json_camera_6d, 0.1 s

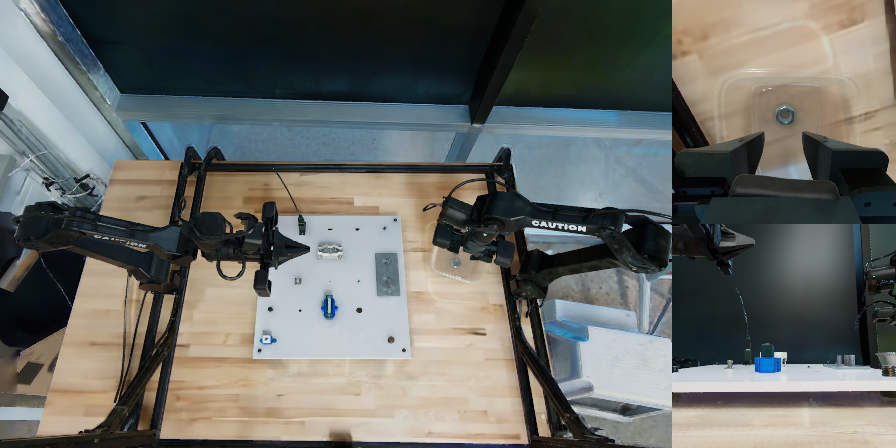R 325 79 1034, -1 43 90, -94 -30 14, 36. Camera 1050, 0 -42 -91
{"arm": {"position": [0.325, 0.079, 1.034], "rotation": [-0.332, 0.852, -0.405, -0.943, -0.303, 0.136], "gripper": 0.036}}

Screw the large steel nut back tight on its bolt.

{"arm": {"position": [0.324, 0.078, 1.035], "rotation": [-0.336, 0.851, -0.403, -0.942, -0.309, 0.132], "gripper": 0.037}}
